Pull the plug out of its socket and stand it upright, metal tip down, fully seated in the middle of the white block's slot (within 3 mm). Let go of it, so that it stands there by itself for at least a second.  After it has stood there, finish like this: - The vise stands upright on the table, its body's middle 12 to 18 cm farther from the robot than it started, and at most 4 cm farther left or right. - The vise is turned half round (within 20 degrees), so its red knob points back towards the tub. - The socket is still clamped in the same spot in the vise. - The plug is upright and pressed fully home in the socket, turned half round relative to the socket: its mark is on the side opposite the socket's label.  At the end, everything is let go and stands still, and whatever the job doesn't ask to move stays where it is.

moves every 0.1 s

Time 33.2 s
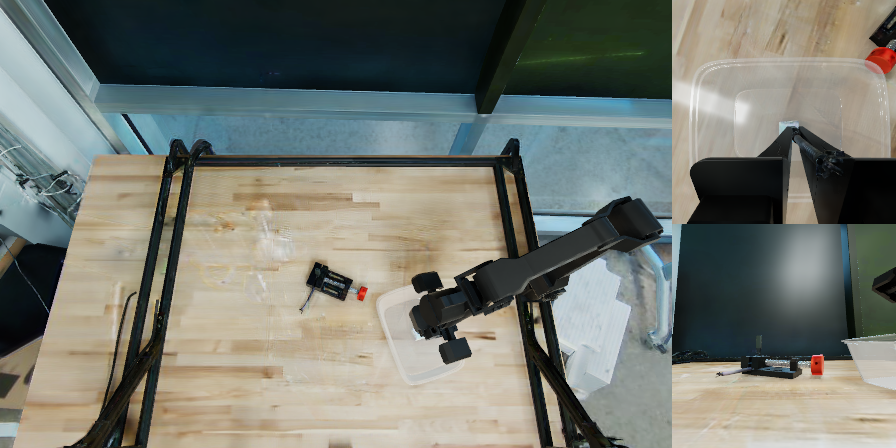C565 R544740302463592488470500595004

R469487508500510500496
R460484513500513500496
R453483517500514500496
R449485522500516500496
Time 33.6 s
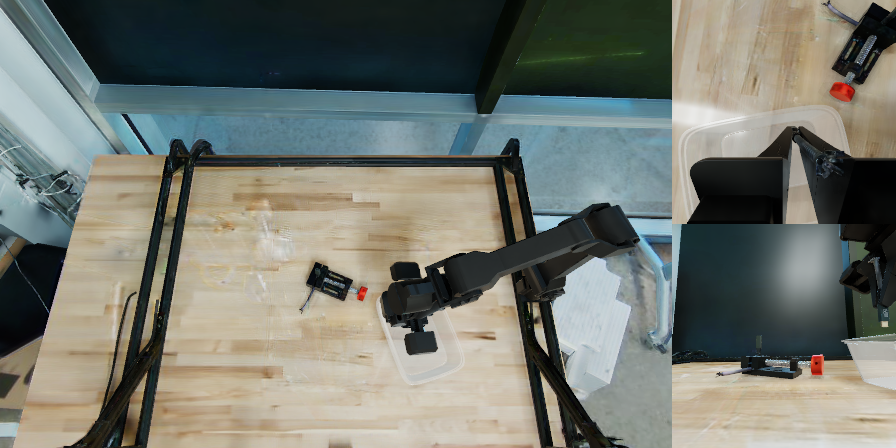C565 R527734307462592495488500599004

R447486526500517500496
R447489530500517500496
R450492534500517501496
R454495536500517501496
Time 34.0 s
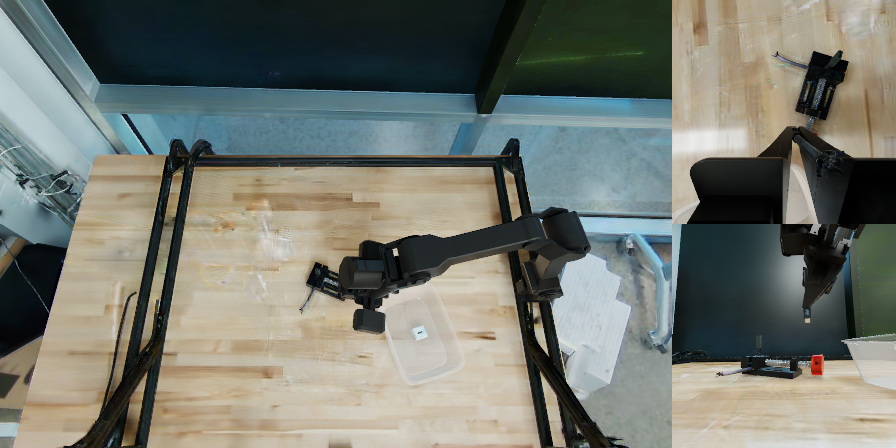C565 R506731319461592504512500599004

R460498535500516500496
R466499533500513500496
R474500529499511501496
R481501523500508501496
